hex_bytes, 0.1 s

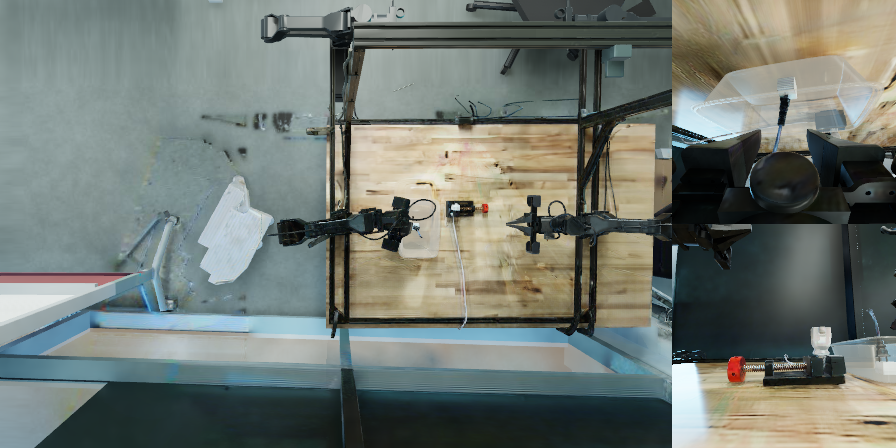R 251 1911 -98, 67 73 -16, 24 -1 97, 50. Camera 2009, 0 100 -5, 100 0 0

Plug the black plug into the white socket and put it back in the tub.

80980C8018047F57FA5F6
